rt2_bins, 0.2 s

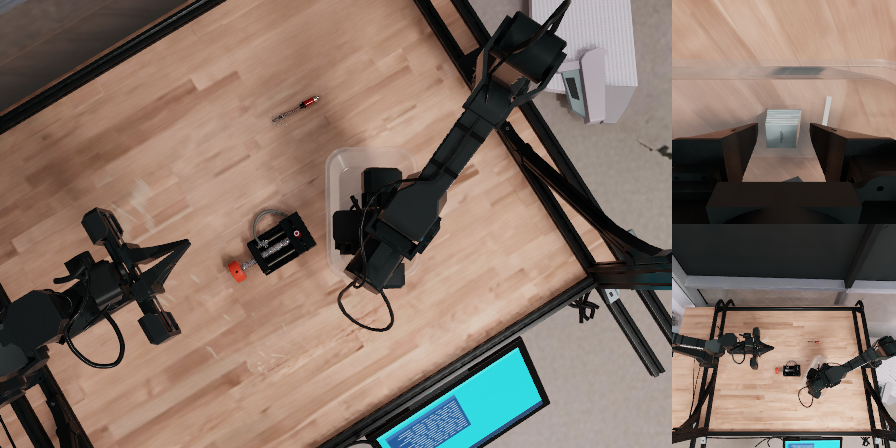R 305 110 20, 17 -10 -98, 50 86 1, 48. Camera 400 152 1180, -4 -7 -100, -86 52 0

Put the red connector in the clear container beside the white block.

0 128 128 147 128 128 129 102
